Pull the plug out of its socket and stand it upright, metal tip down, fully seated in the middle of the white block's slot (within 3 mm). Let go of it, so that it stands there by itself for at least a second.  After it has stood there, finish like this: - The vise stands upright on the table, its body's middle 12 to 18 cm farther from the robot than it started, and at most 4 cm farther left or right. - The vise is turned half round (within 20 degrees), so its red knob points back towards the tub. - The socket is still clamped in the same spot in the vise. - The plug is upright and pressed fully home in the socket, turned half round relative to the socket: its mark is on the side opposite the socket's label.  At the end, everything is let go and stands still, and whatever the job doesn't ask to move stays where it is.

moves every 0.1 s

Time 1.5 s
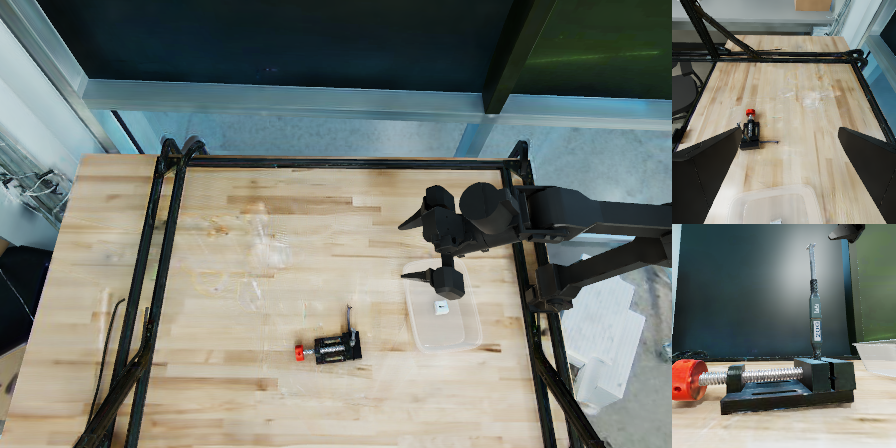C565 R528688324422562501502500600087

R497504498500499498500
R488514490500498494500
R477529480499496489500
R471544471499494484500
R469555465500492481500
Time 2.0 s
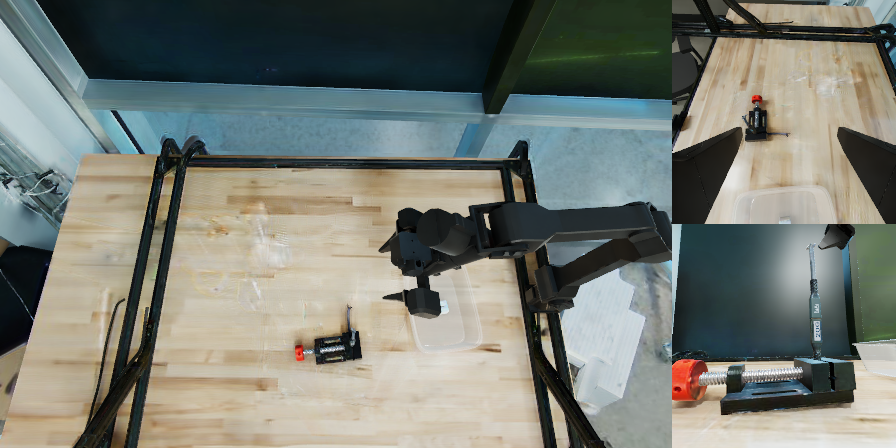C565 R519702316434575496496501600086

R472562460502492480500
R478563458502492481500
R485558462503494483500
R491548470503495487500
R496529481502497492500
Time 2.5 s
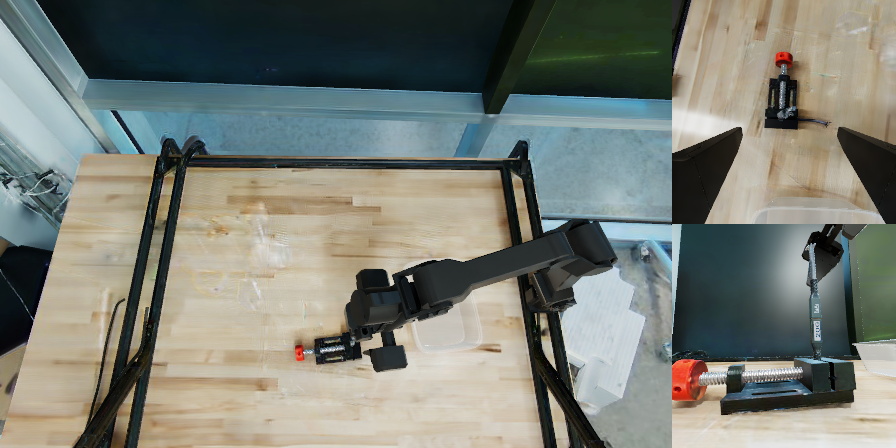C565 R512730298460591494484500599086

R499511492501498497500
R499501498
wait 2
R499498500
R499498500
hold
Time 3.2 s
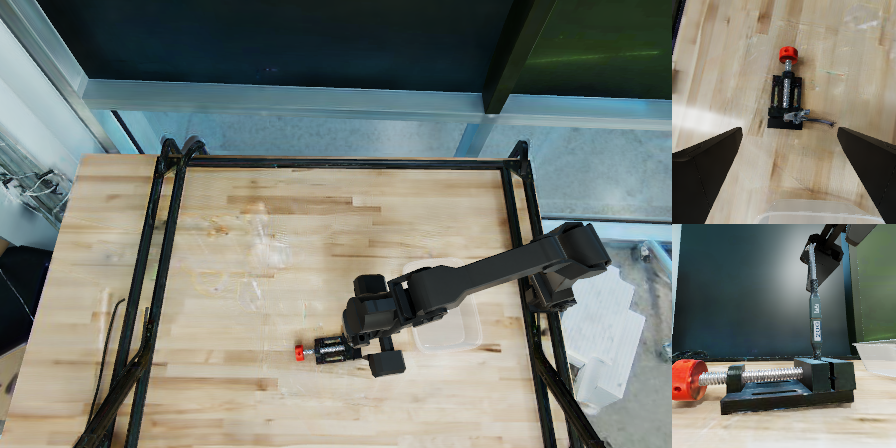C565 R512732297461592494484500599086

hold
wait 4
R498504499499501500484
R496509499500501499484
R496511499500501499479
R496511499500501500492
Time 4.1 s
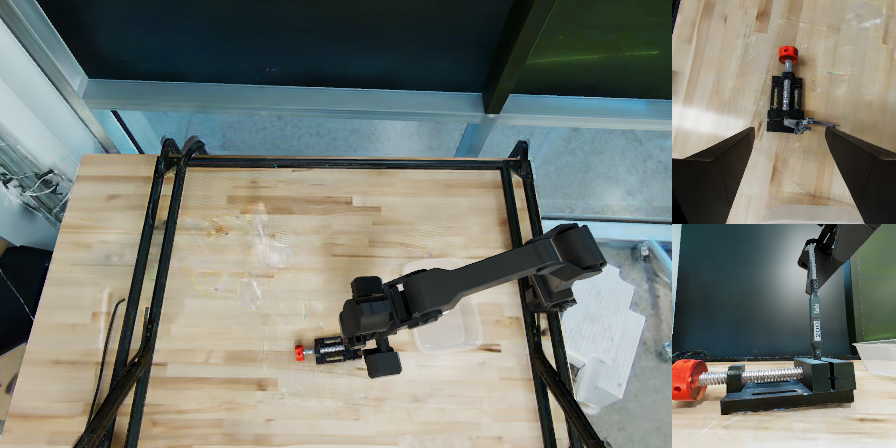C565 R510734297461592494484500599055

R496511499500501500476
R496511499500501499493
R497508499500500499492
R498507499500500500493
R498507499500500500482
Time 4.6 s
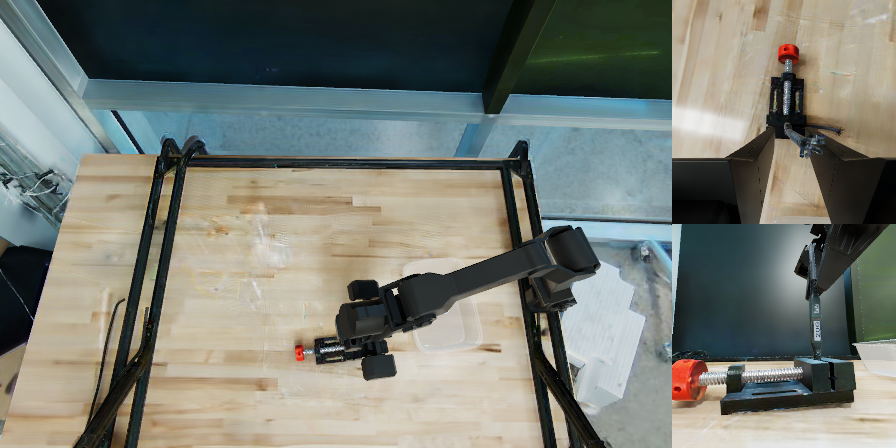C565 R509739297461592494485500599023

R497507499
R498505500
R500502500500501500474
R500501500500501500477
R500502500500500499490
